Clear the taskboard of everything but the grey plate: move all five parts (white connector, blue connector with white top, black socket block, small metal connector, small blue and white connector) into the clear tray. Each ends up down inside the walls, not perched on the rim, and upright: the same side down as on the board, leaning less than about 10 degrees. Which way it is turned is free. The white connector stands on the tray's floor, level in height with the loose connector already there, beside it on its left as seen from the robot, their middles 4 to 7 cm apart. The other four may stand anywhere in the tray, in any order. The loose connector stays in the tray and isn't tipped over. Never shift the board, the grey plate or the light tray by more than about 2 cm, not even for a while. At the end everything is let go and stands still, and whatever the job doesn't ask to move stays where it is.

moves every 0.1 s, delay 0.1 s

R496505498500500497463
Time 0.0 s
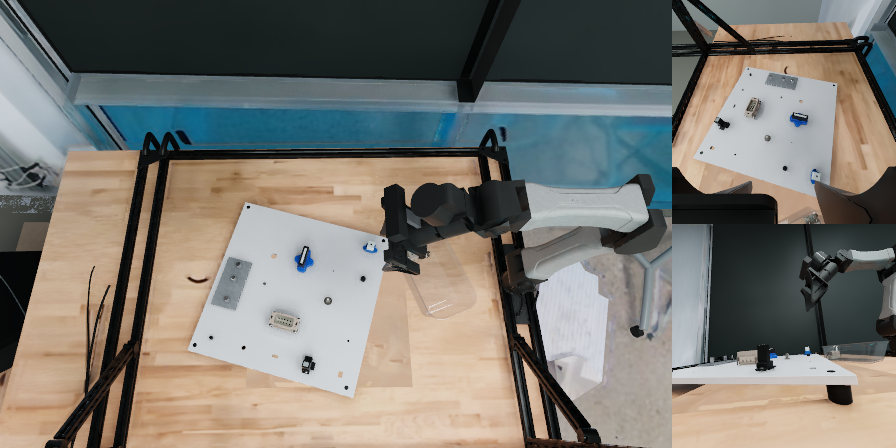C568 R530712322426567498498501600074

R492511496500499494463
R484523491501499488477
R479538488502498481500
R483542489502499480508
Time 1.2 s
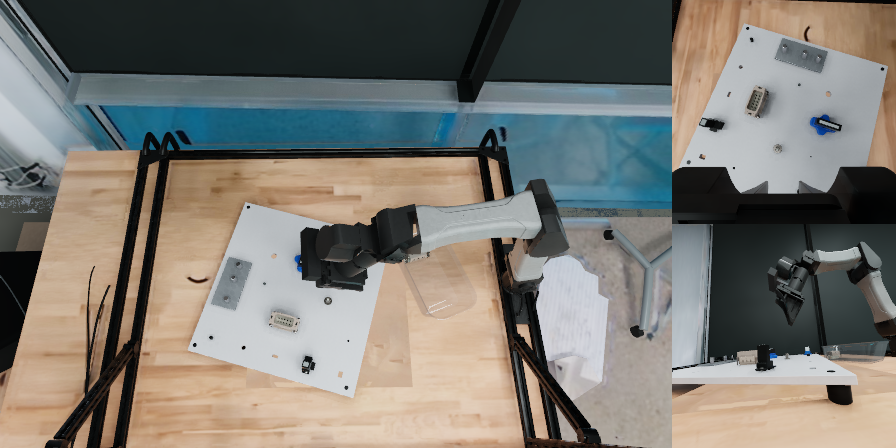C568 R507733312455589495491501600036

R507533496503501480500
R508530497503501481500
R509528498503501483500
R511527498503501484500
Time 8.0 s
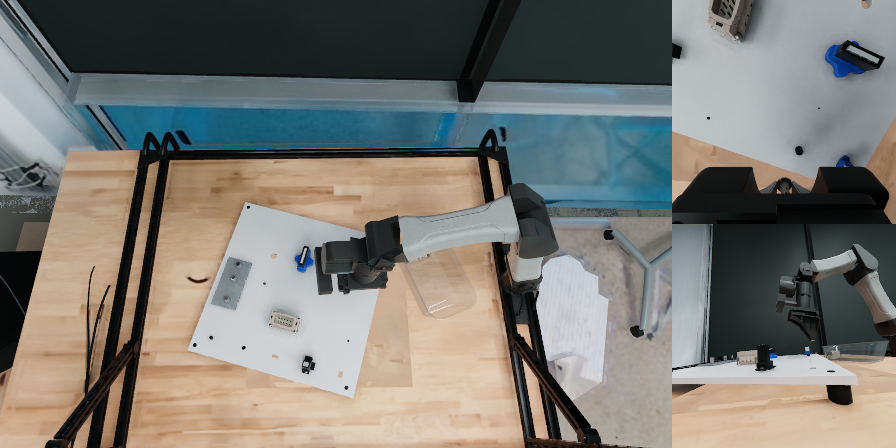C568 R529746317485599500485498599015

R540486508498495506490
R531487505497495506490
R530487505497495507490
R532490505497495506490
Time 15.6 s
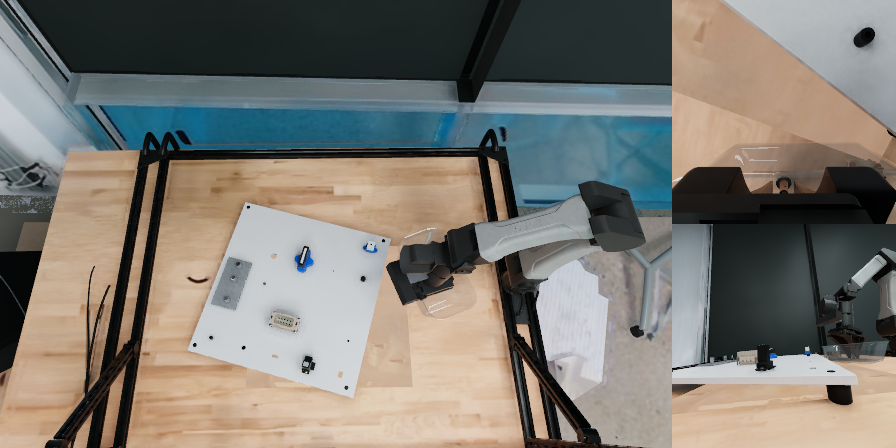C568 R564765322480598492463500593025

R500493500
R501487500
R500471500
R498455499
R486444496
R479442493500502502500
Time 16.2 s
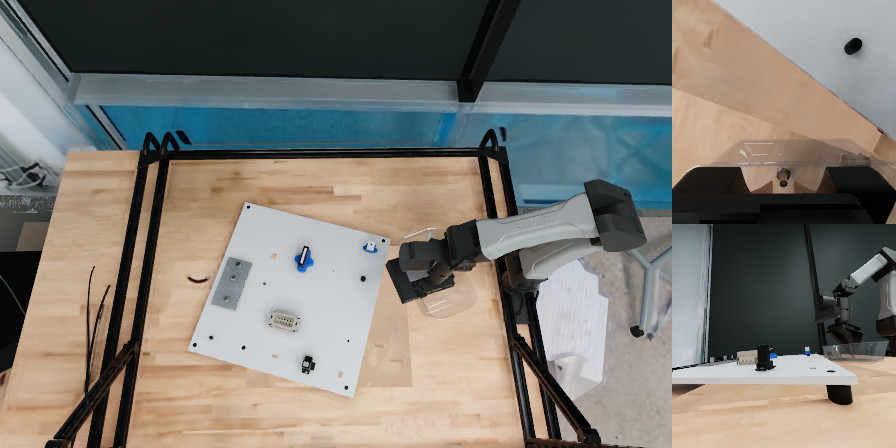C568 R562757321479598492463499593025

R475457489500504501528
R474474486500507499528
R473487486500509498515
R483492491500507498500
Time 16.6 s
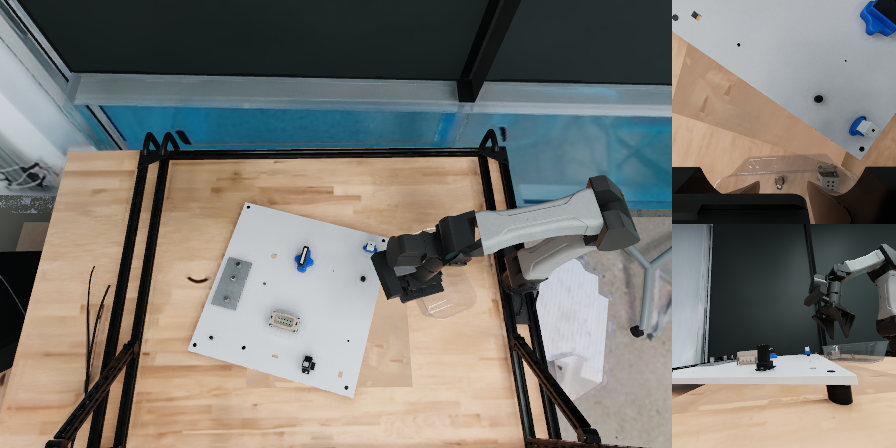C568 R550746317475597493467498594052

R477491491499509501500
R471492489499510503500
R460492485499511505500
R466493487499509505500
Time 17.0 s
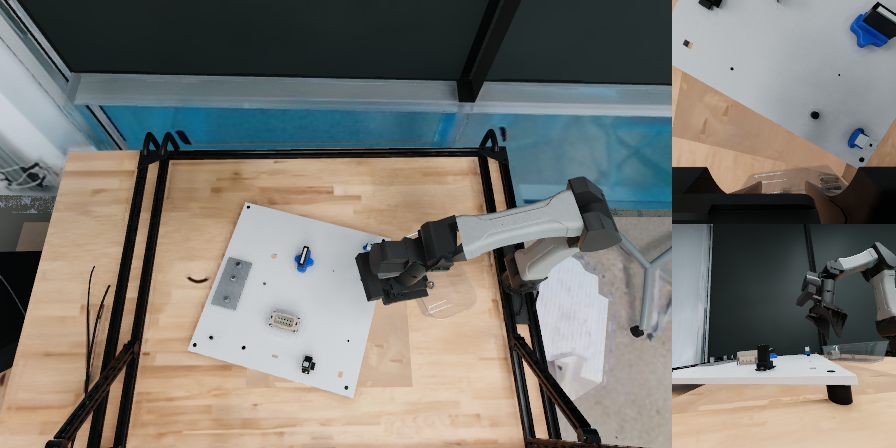C568 R544746315475597495474498596051

R461492486499510507500
R457491486499511508500
R450491484499511509500
R458492486499509509500
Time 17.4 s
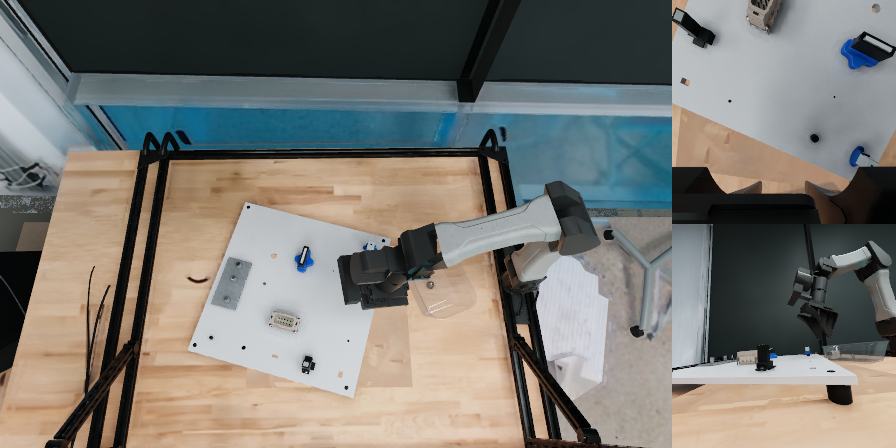C568 R531746310471596498484497599051

R458492486499510509500
R457492486499511508500
R450492484499512509500
R459493486499510508500
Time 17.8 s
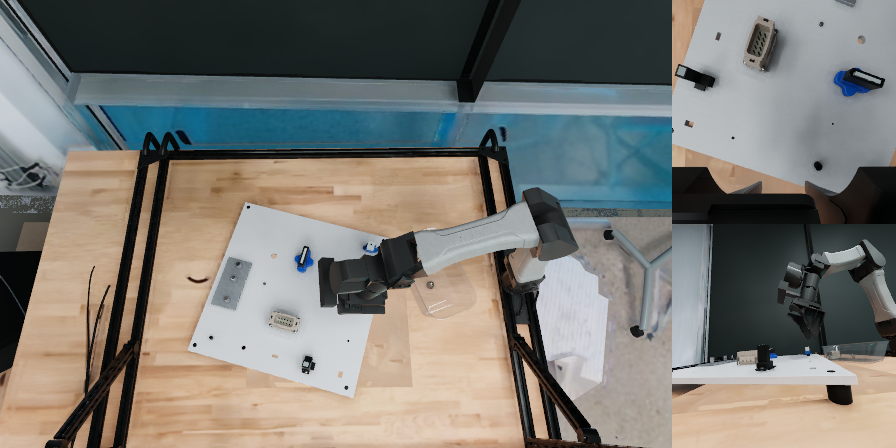C568 R519746307466594501494497600051

R460493486499510508500
R459492486499510508500
R452492484499511508500
R462493487499509506500
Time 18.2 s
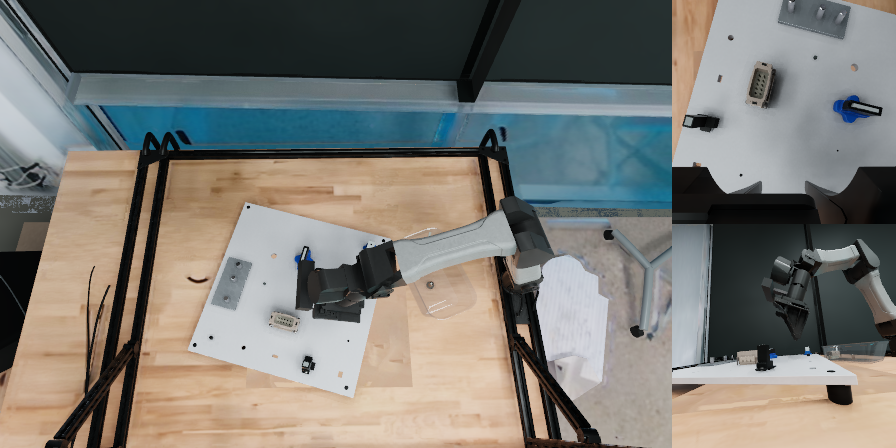C568 R509745303461592504502497600051

R465494487500510506500
R470495488500510504500
R470495488500510504500
R476497490500508502500
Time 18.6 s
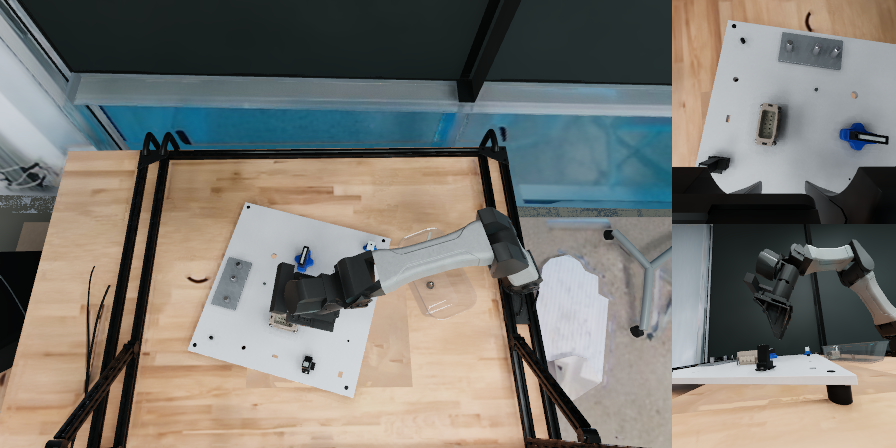C568 R494744298453588507512499599051

R485499493500507500500
R490499495500506499500
R493500496501505499500
R495500496501504499500
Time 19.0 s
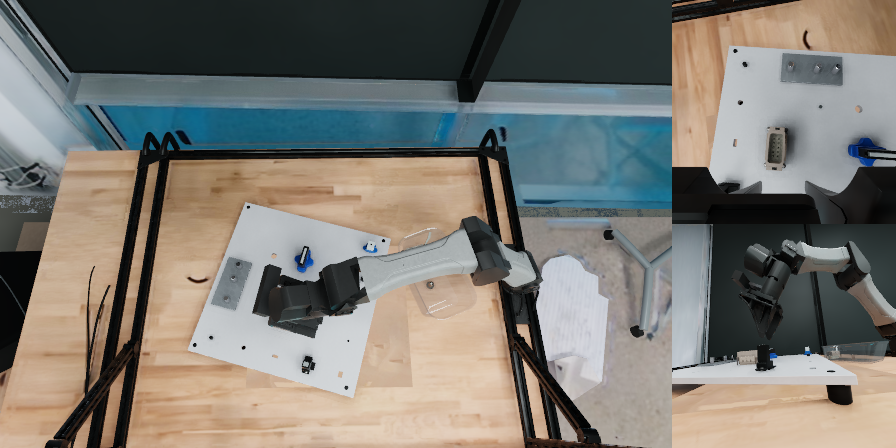C568 R488744297451587509518500598051

R496500495501503498500
R496500495500503498500
R496499496
R497500497500502498500
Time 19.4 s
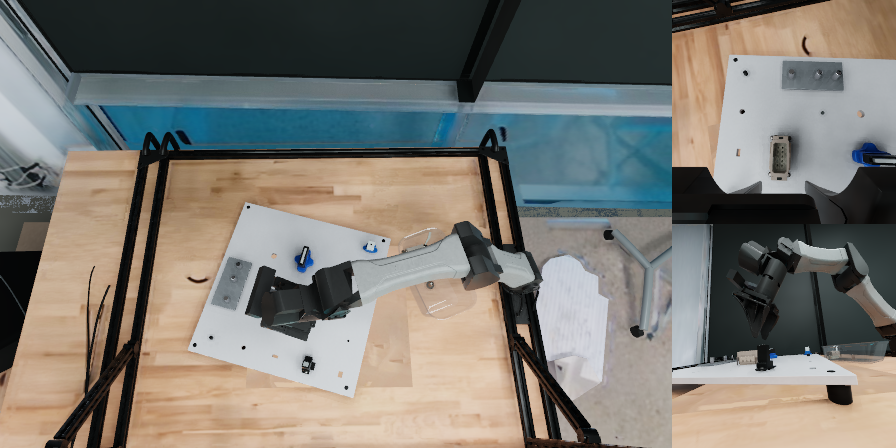C568 R484744295450586511521500598051

R499500497
R502501498
R504501498
R505501498
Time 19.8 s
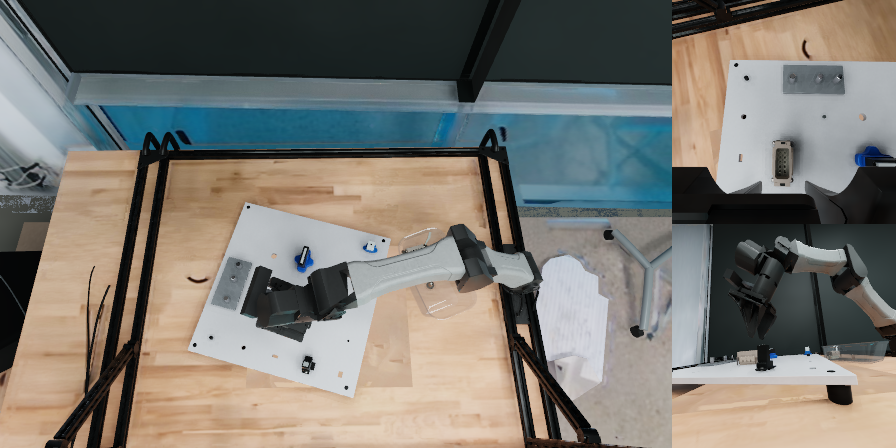C568 R483744295450586511523500597051

R504501498
R504501498
R503501498
R503501499
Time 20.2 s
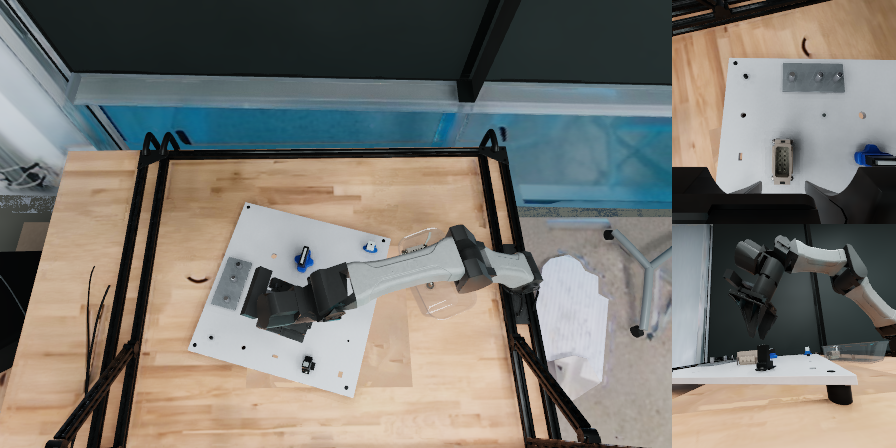C568 R484744295451587512523500597051

hold
hold
hold
hold
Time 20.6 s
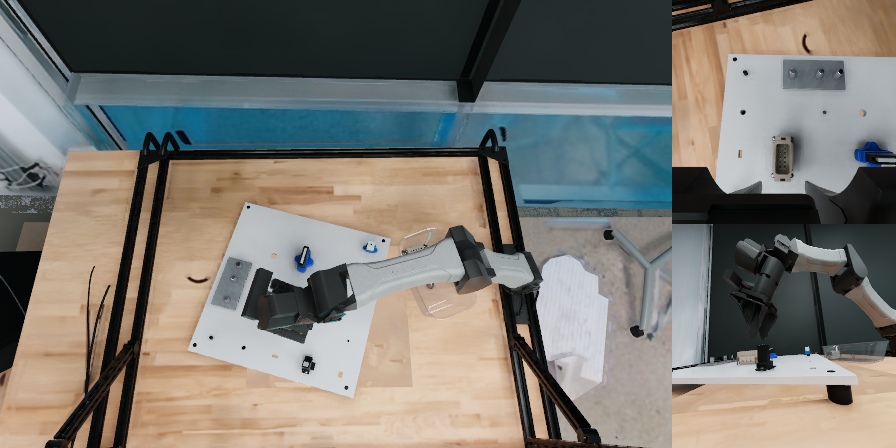C568 R484744295452587512523499597051

hold
R497504501
R494508501
R490516502
R487520503
R485519503
R484512502499500504500
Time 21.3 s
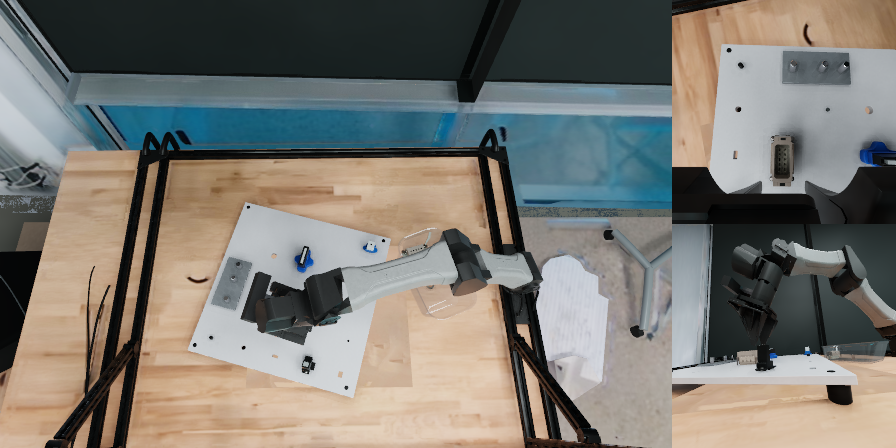C568 R484750295455589513523497597051

R483507502499500505500
R483506503499500505500
R483507504499500505500
R483507504499500504500
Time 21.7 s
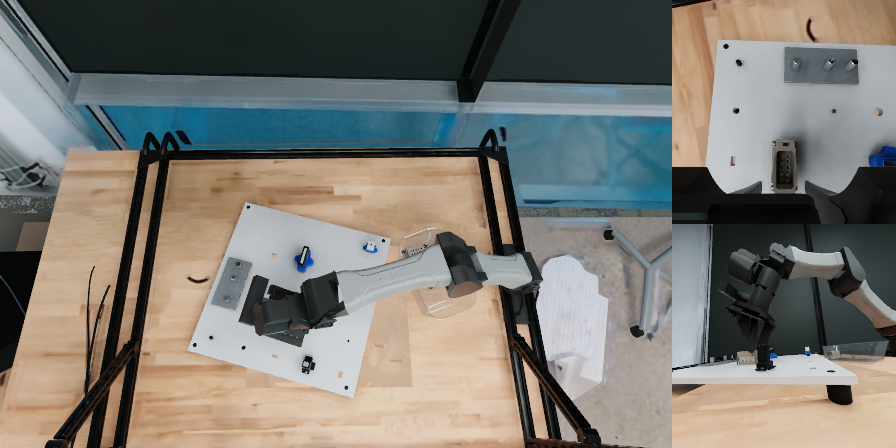C568 R483753294455589513523497597051

R483505505499500505500
R484502504499500505500
R486501504499500505500
R486501504499500505500
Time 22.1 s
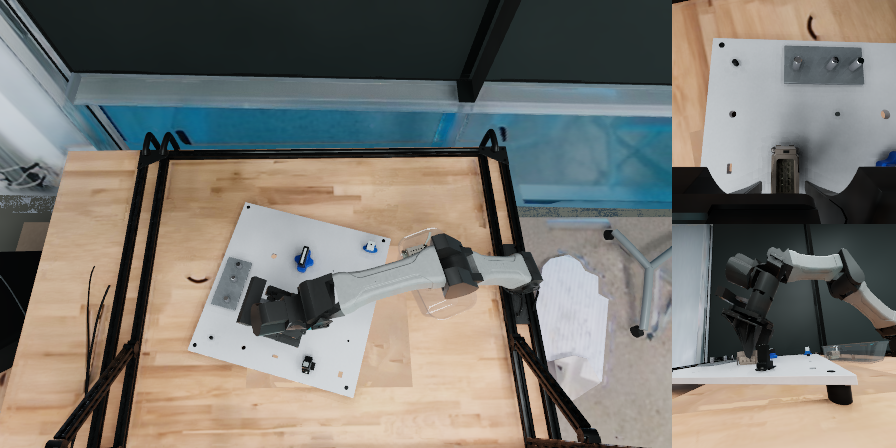C568 R481756294455588513523497597051

R487501504499500504500
R488501504499500504500
R489500504499499504500
R489499504499499504500
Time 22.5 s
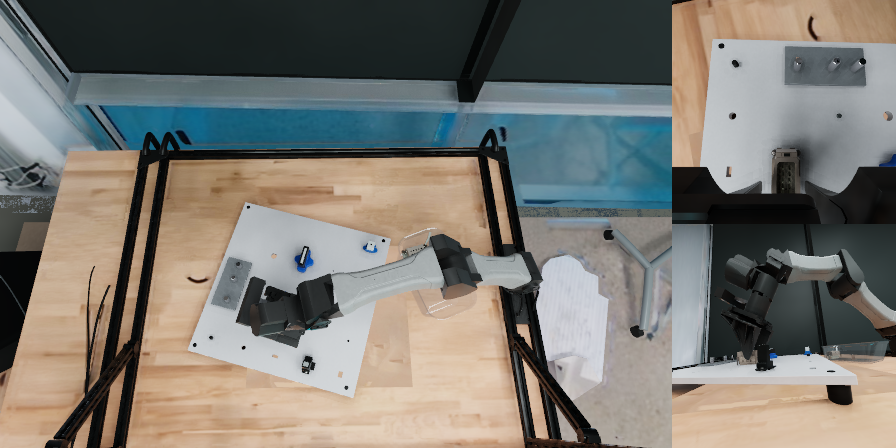C568 R480756294455588513523498597051

R490498504499499504500
R492499504499499503500
R495500502
hold
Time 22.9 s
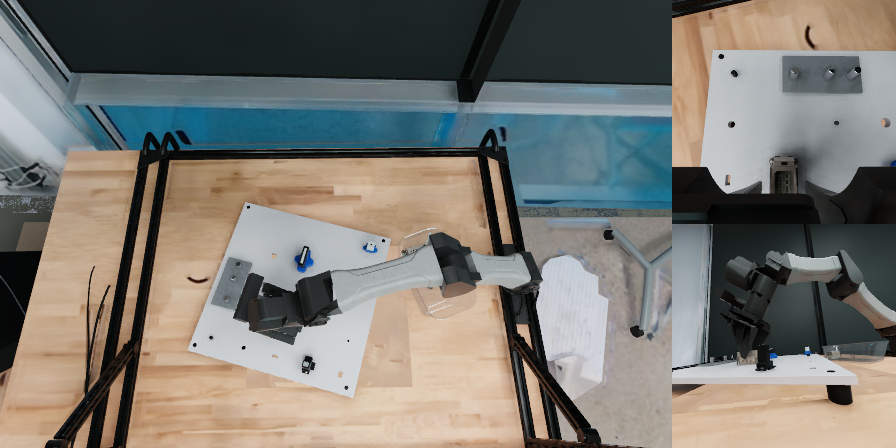C568 R478756296452587513524499597051

R501502497
R503502497
R503502497
R503502497
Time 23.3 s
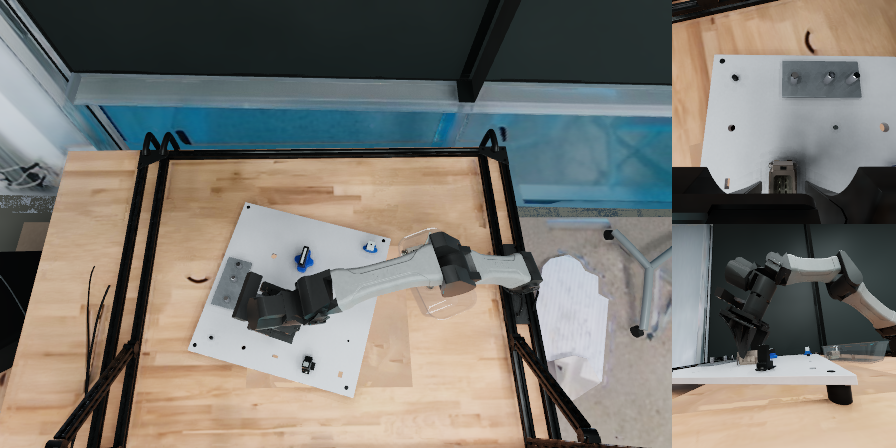C568 R477756296451586513523499597051

R503502498
R503502498
R503502499
R503502500
R502502500
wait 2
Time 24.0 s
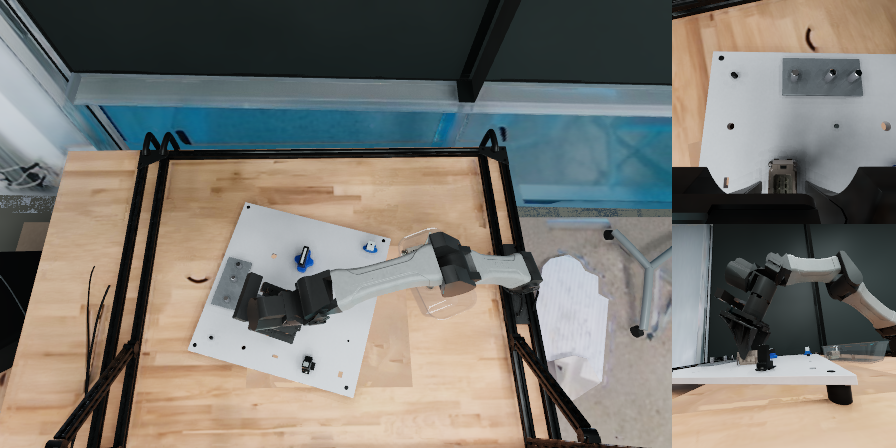C568 R477756296452587512523499597051

hold
R501499500500501500471
R501499500500500500471
R501499500500501500483
R501500501501501500493
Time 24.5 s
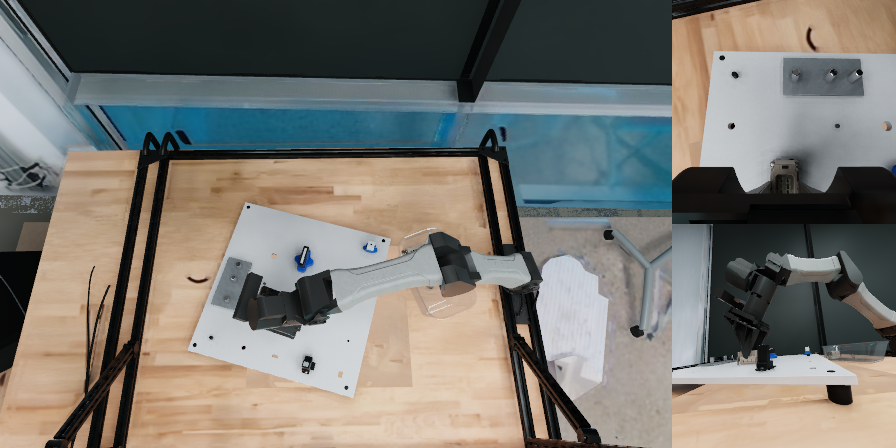C568 R477756296452587512523499597030

R501500501501501500493
R501500501500501500493
R502495501
R503490502
R512476505500498499490
R520462508500496499490
R532456512500493499490
R539450515499491501490
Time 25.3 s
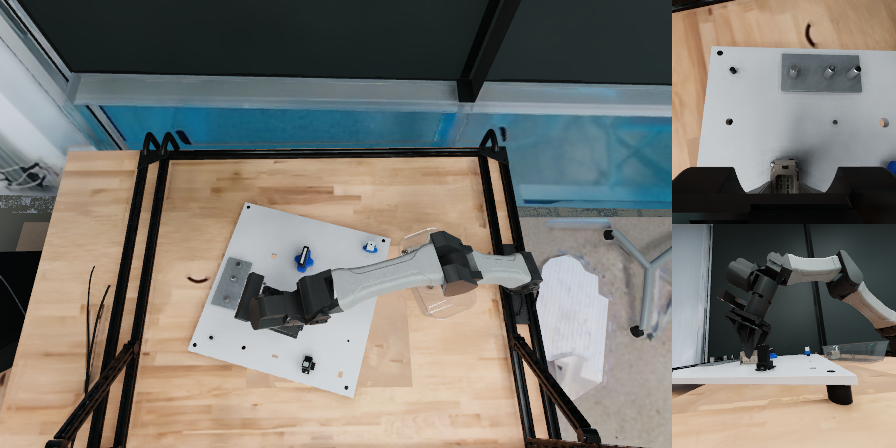C568 R482755297455589512521497598030

R536447517498490504490
R531453517498489508490
R527463516498488509490
R528473515498487509490
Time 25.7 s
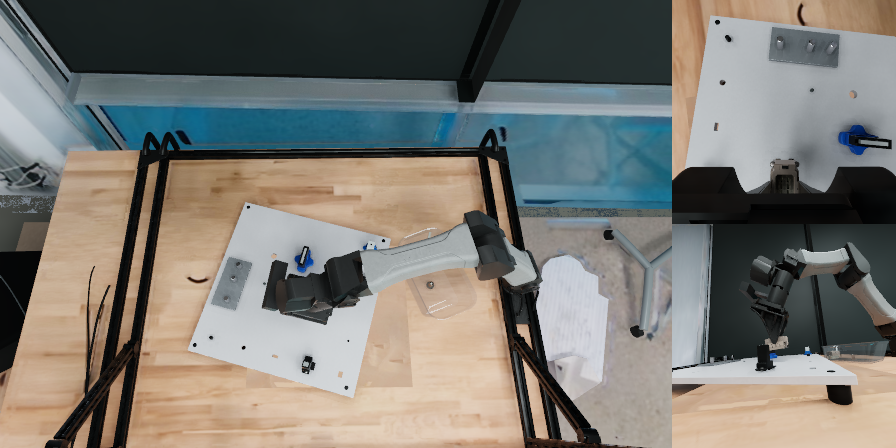C568 R497748302458591509514497599030

R514476509497489510490
R513476510497489511490
R514475510497488512490
R523475513497487511490
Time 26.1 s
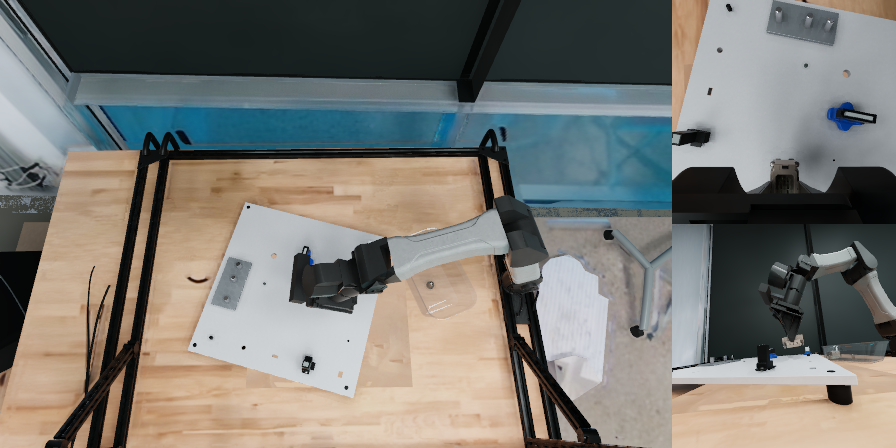C568 R508747307459591503504498600030

R515474511498489511490
R514475511498489511490
R516478511498488511490
R526481514498487509490
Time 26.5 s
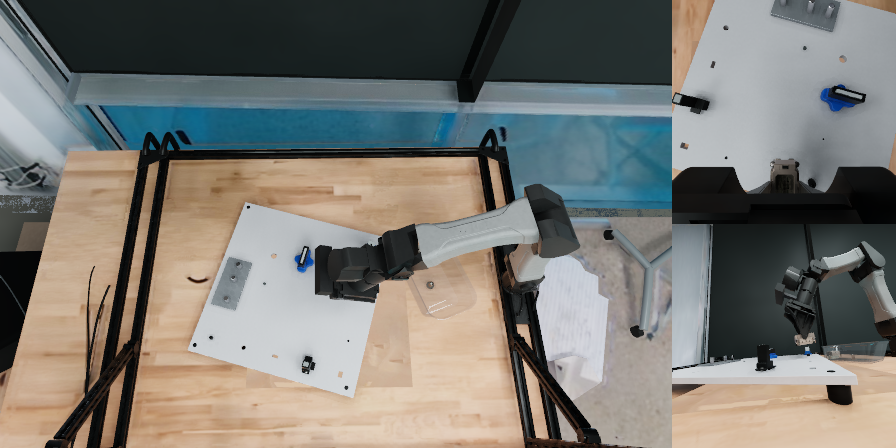C568 R519746311458590498495500600030

R518481511498489509490
R517480510498488510490
R520482510498487510490
R529484513499486509490
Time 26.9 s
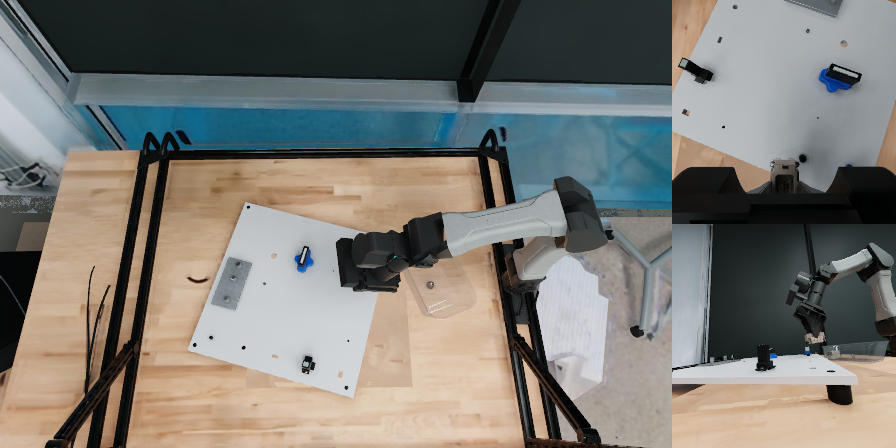C568 R530745316457590492484502599030

R521483511499489508490
R521484511499488508490
R526487512499487506490
R537491514500486505490
